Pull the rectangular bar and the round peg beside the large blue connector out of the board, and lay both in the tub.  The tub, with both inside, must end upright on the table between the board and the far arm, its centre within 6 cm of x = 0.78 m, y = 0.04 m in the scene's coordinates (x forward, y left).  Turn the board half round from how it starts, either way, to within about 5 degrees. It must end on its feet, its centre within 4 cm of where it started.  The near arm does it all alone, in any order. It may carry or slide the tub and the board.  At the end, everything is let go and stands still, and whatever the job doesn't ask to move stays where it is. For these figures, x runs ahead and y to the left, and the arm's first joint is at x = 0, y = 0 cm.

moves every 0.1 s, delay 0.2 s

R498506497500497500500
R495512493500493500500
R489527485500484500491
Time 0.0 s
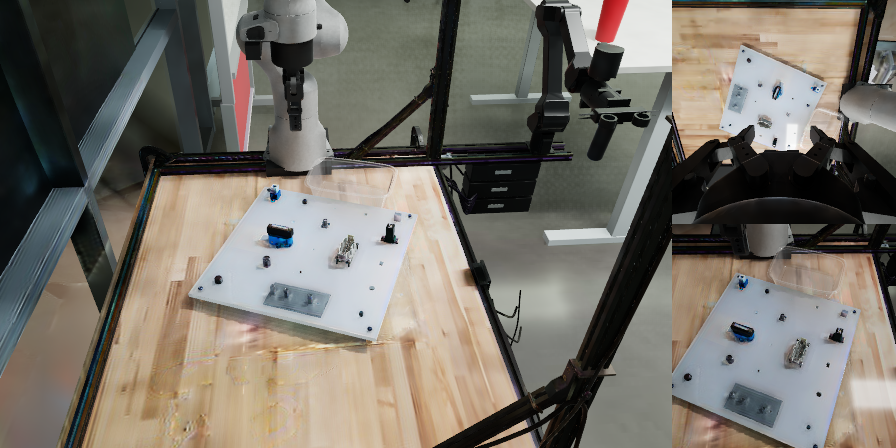C539 R479627491500600500494500600085e472543609

R484541478501477500491
R478558471501470500486
R476569466502464500492
R474575463502461501486
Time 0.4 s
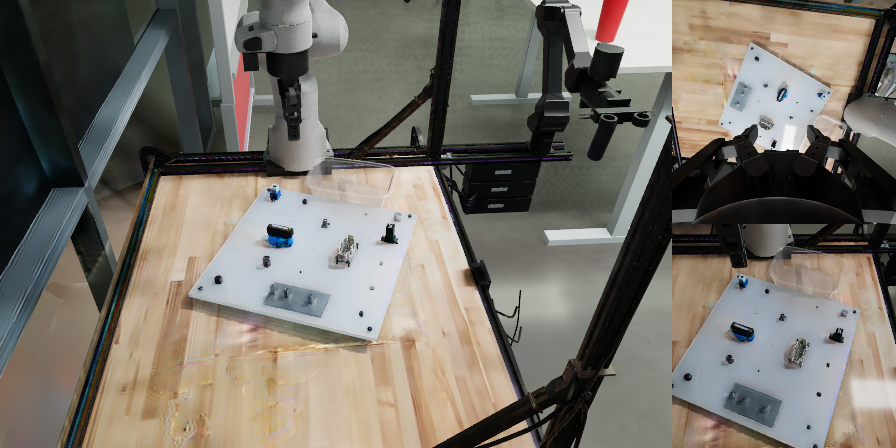C539 R476632486500600498480502598075e472541604

R474577462503459501492
R475578462503458501485
R475578461503458501491
R479573465502460502487
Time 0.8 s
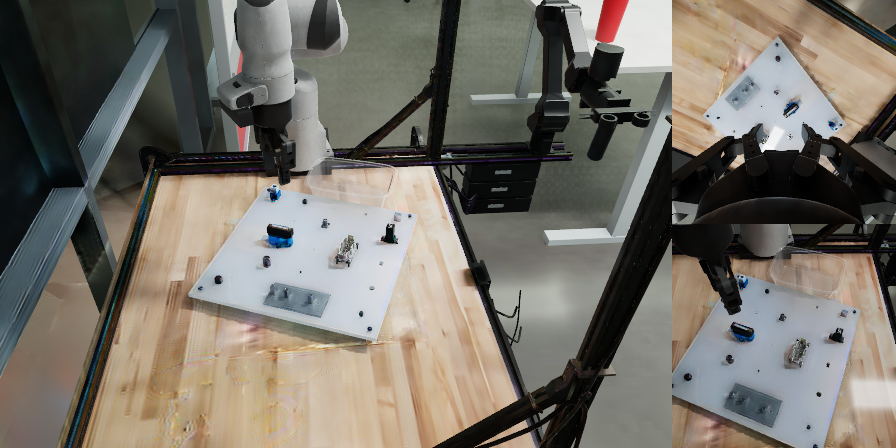C539 R469652476501600498446503584059e470536585

R483569469502463502494
R490556478502471501493
R495544485502478500500
R498527490501487500500
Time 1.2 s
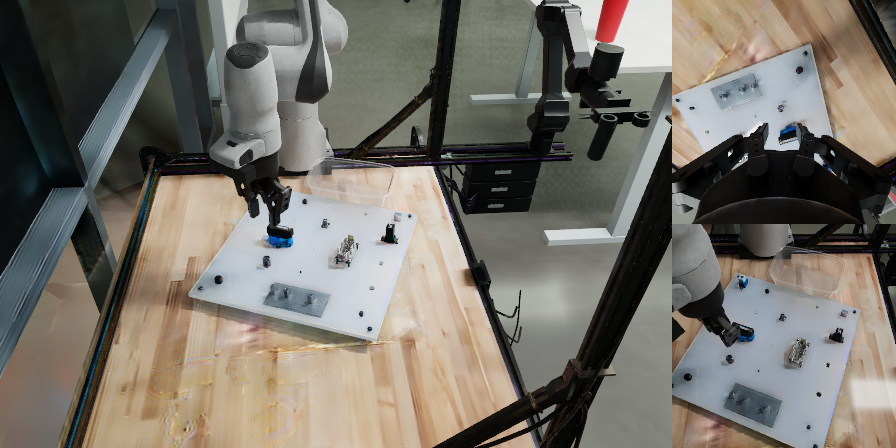C539 R463672468500600499418501557044e470536561

R499513493500492500500
R500505495500496500500
R501501497
R501501498
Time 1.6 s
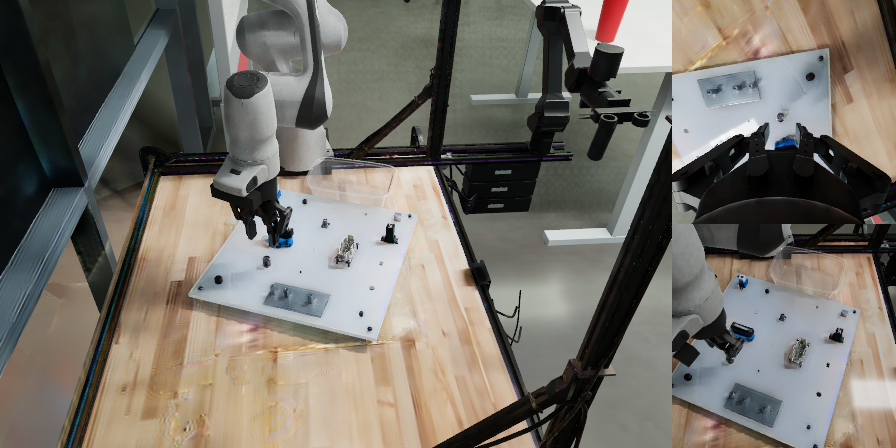C539 R462680465499600501411499546042e472538550

hold
R501502500
R500502500
hold
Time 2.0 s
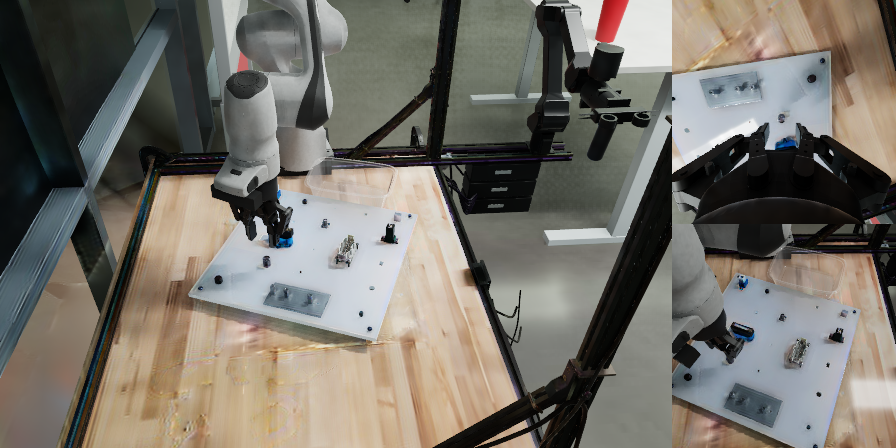C539 R462680465500600500411500545042e472538550

hold
hold
hold
hold
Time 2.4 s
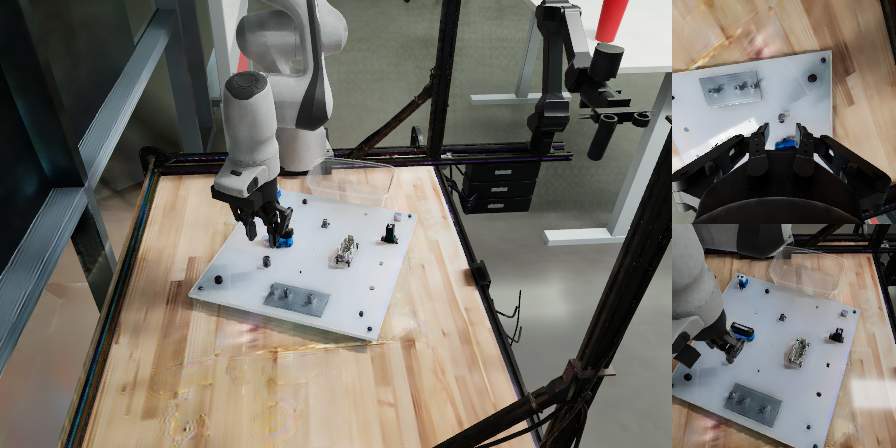C539 R462680465500600500410500544042e472538549

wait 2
R501508500
R501516500
R502526500
R502533500
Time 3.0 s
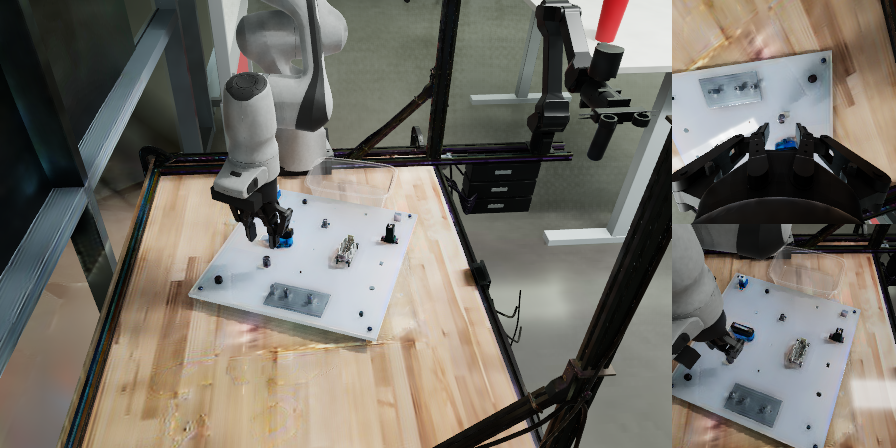C539 R462681465500600500410500545042e473539548

R502533501
R503530501
R503522500
R502514498
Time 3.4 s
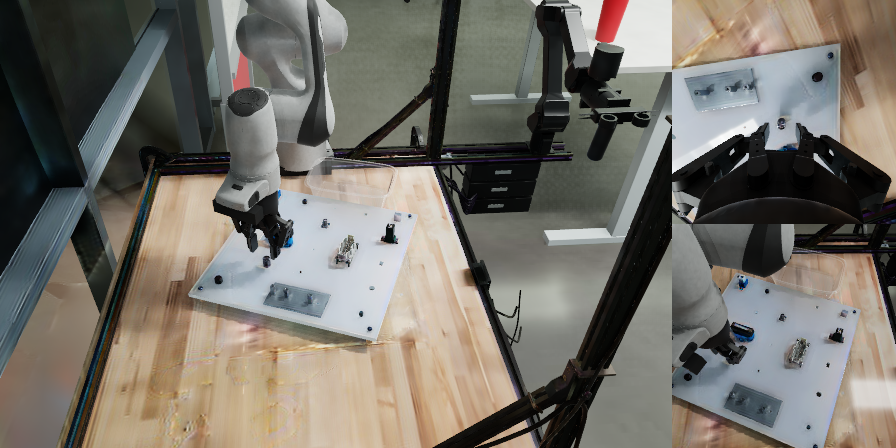C539 R462689465500600500411500545042e474541542

R501507497499499499486
R501502497499499499486
R501500498499500499489
hold
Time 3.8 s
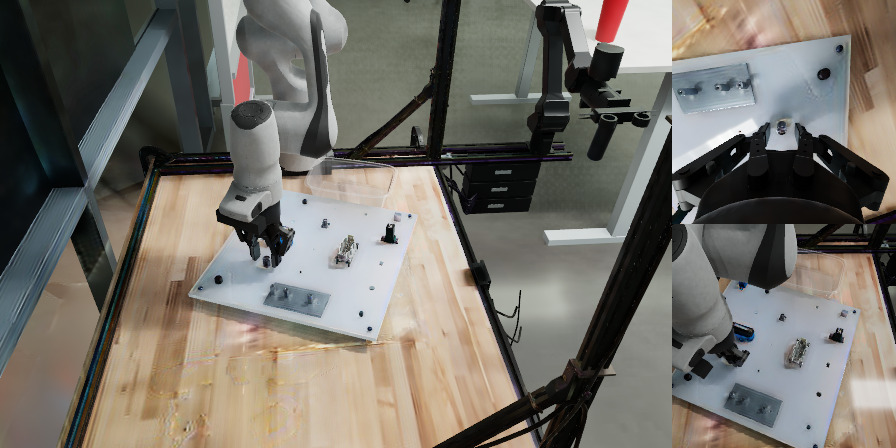C539 R463694465500600501410499544034e475543537

hold
hold
hold
hold
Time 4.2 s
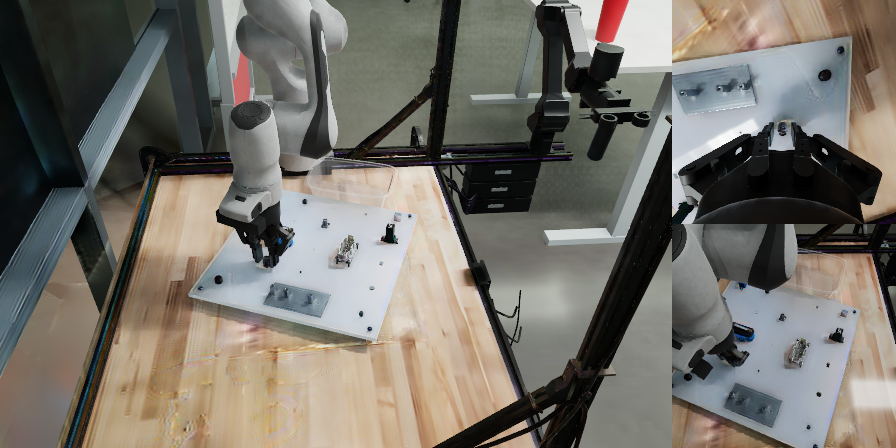C539 R463694464500600500410500544028e475543537

hold
hold
hold
R500499501500500500472
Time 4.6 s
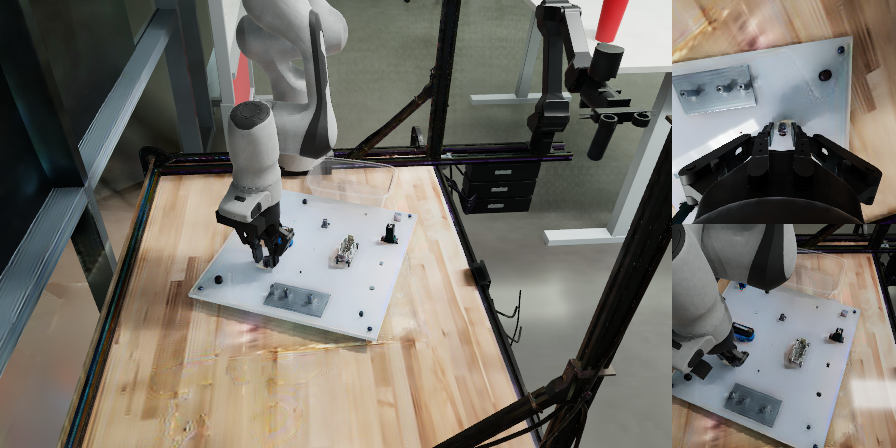C539 R463694464500600500410500545028e475543537

R500499501500500500472
R500499501500500500475
R500499501500500500484
R500499501500500500485
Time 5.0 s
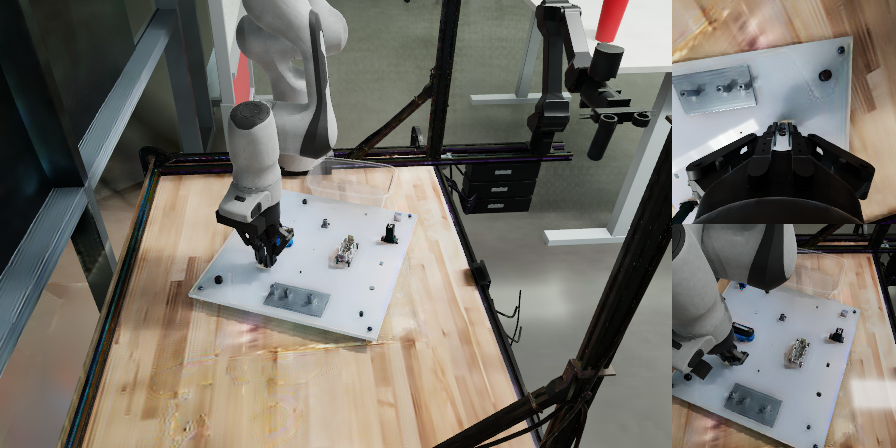C539 R463694464500600500410500544016e475543537

R500499501500500500485
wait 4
R500492501
R500485501
R500476501
R500468501
R501461501
R501456502
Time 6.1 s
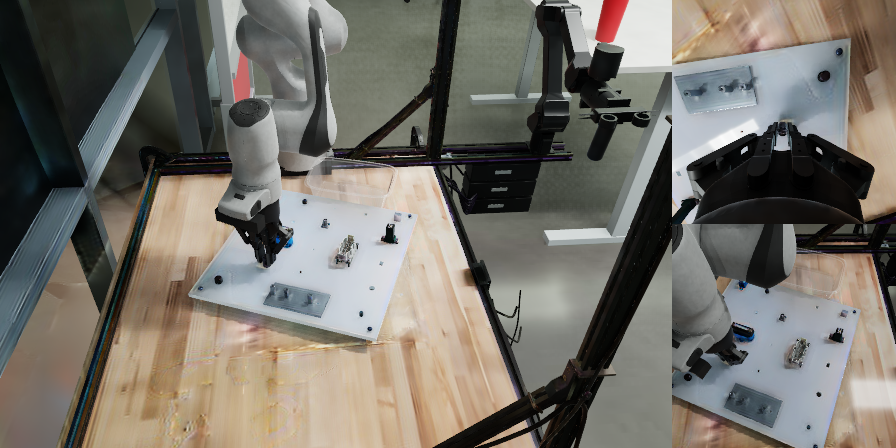C539 R463692464500600500410501544015e474542539

R504444509502500500490
R508433515504499499490
R522443540510496497490
R533455560514492495490
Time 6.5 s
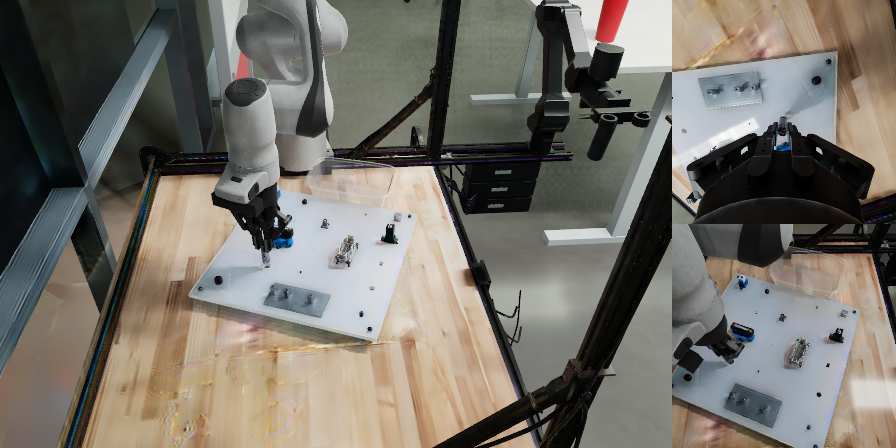C539 R463681464501600500409501542015e473539549

R541477577518489494490
R545494587521487494490
R546505591522485495490
R547508590522485494490
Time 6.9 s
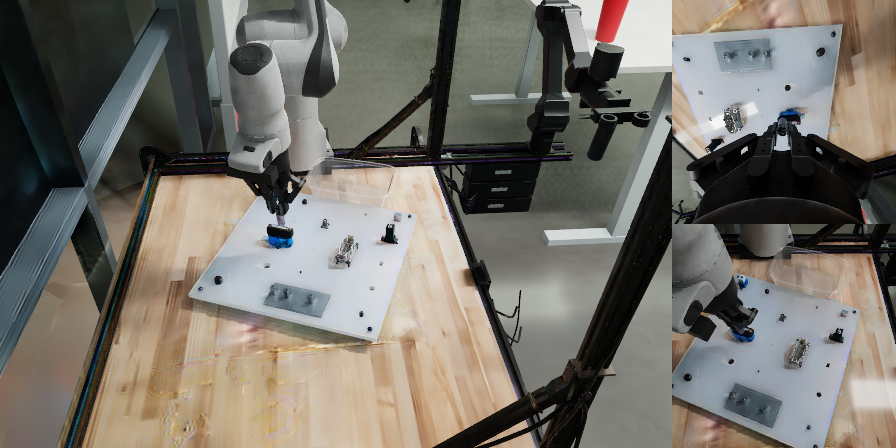C539 R472669478506599514406501535015e470535565

R547508588522485495490
R546507586522485495490
R543505580521486496490
R539504575520486497490
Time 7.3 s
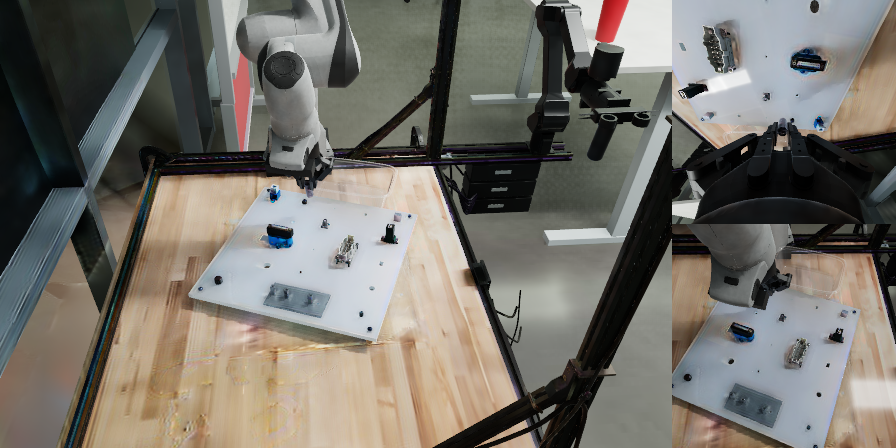C539 R485672504507593537402500520015e470535571

R530502559516489498490
R523500545512492499490
R513499527508495500490
R506498515505498500490
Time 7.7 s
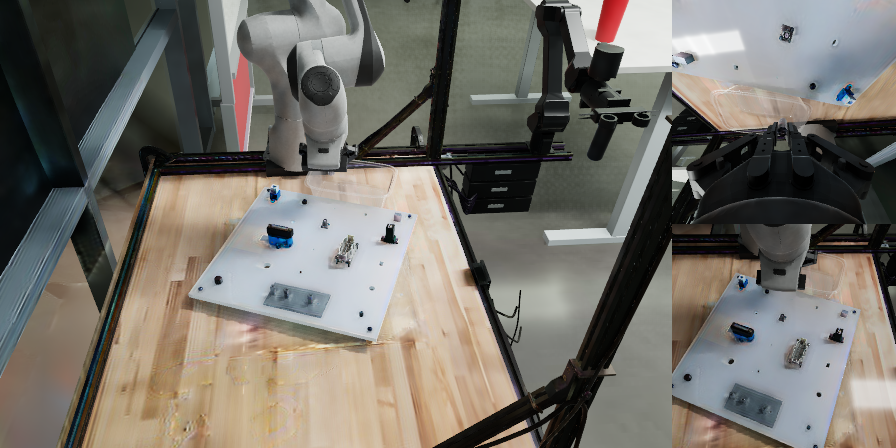C539 R497675525504584554400501507015e472535572

R502497507504499500490
R501497505503500500490
R501497504
R501497504
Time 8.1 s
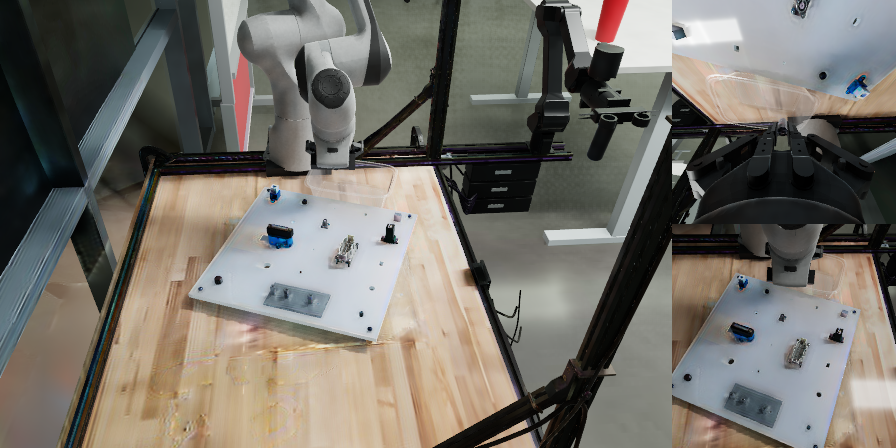C539 R499675529503582557400501504015e472535572

R501497503
R501498501
R501498499
R501499498
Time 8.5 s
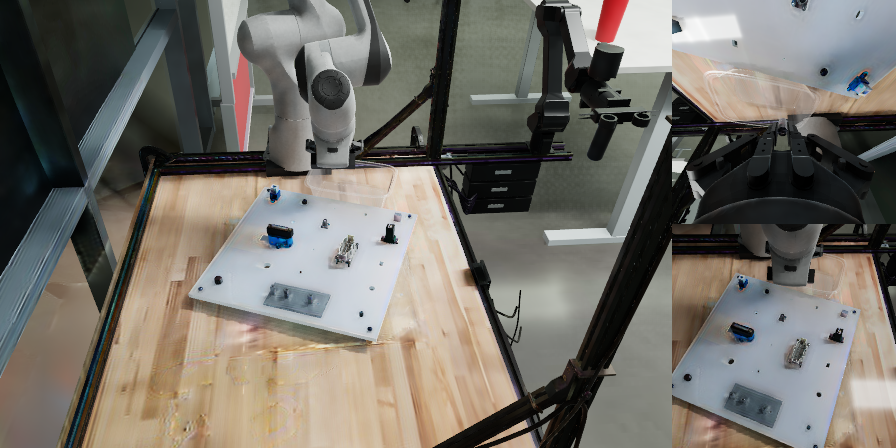C539 R499675530503581558400501504015e472535572

R501499498
hold
hold
hold
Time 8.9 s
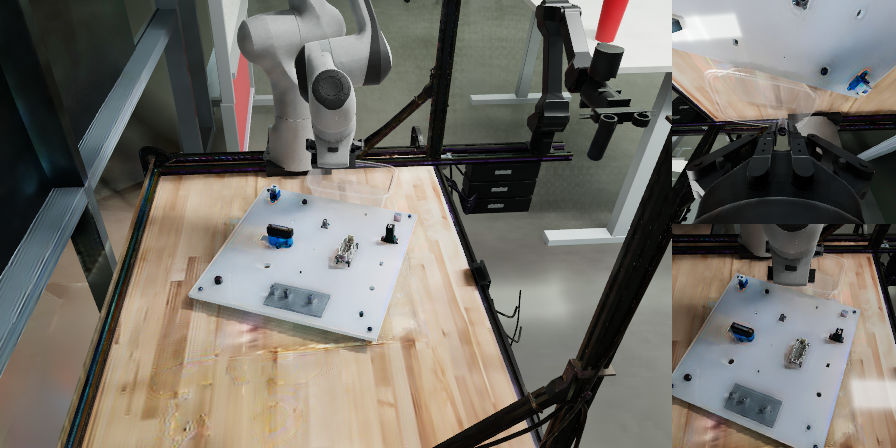C539 R499674530503581559400501503015e472535572

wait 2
R500506502
R501512505
R503526510
R504538513
R503548515
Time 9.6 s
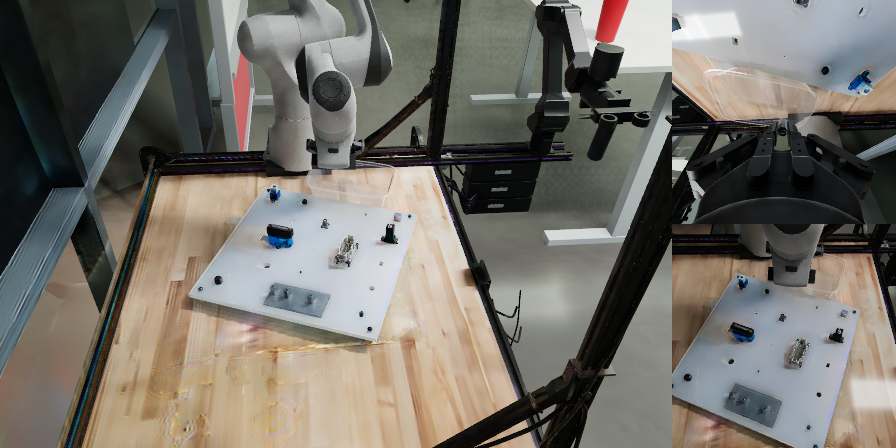C539 R500675531503580560400501504015e473535570

R501552517
R500545513
R499537508
R499525503
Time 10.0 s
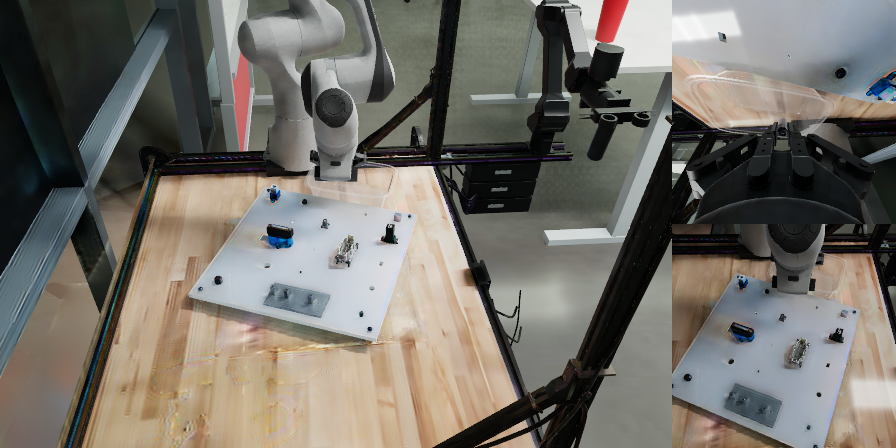C539 R501686535504580560400500505015e477536561

R499515500
R500508498497499499521
R501505497497499499521
R501504497497499499521
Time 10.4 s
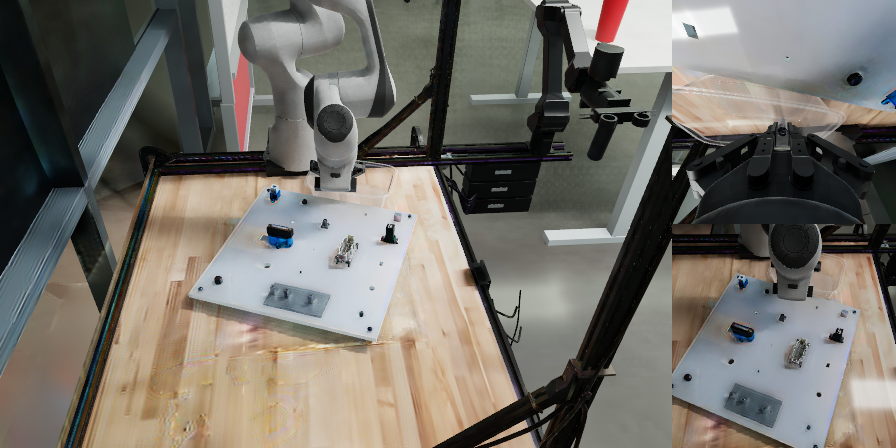C539 R501692537502579561400499505015e482537554

R501504497497499499513
R500504499497499499505
R499503500
R498502502
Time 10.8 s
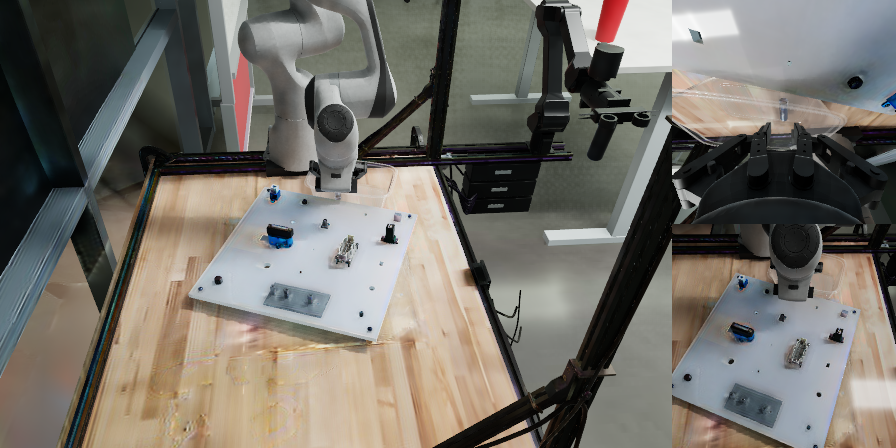C539 R501693536503580560400500505036e482538554

R497501503
R498501502
R498500501
hold
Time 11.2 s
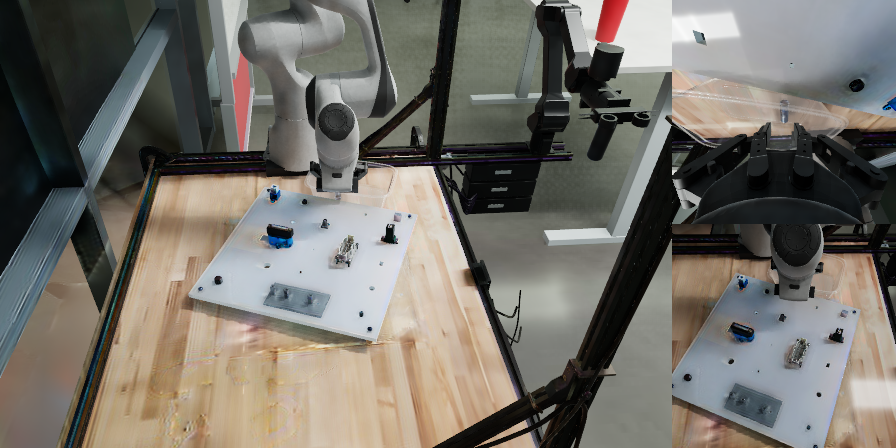C539 R501694536503581559400500504036e482538554

hold
R500492497499500500500
R499485494497500500500
R498468487494500500500
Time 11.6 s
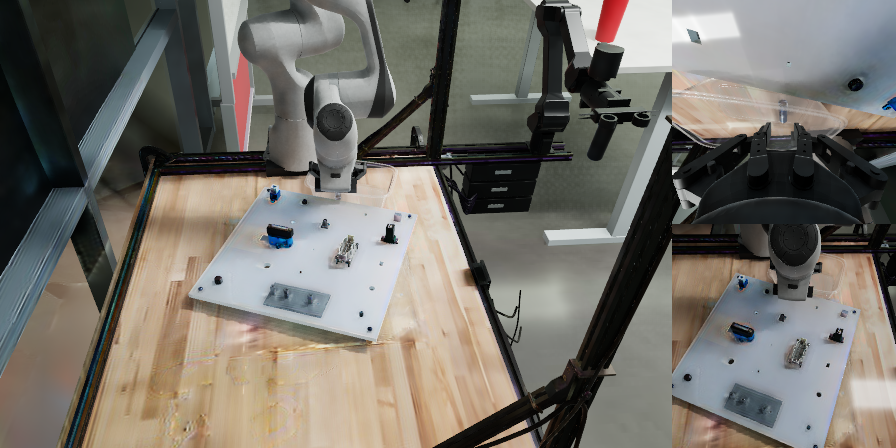C539 R501694536503581559400500505036e482537554

R496451481490500501500
R509442470485503502500
R523439461480506503500
R541451456477509504500
